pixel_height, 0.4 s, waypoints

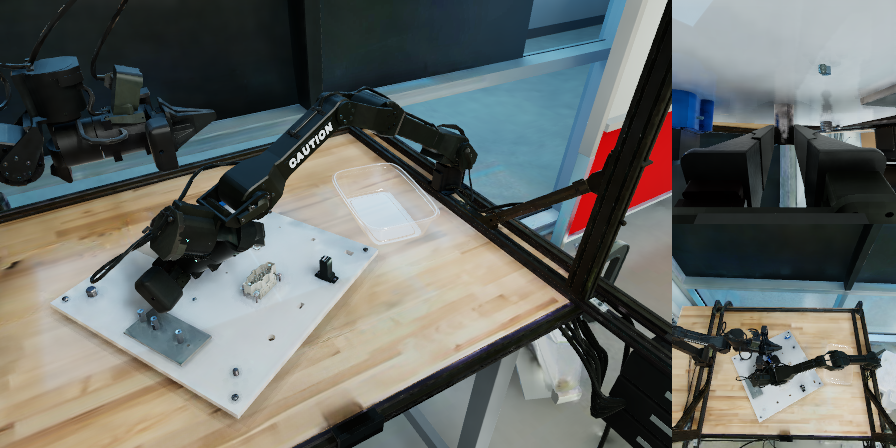R -285 534 597, -77 59 24, -30 0 -95, 16. Camera 588, 0 59 81, 100 0 0

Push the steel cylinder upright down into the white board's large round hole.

R161278043500500500484
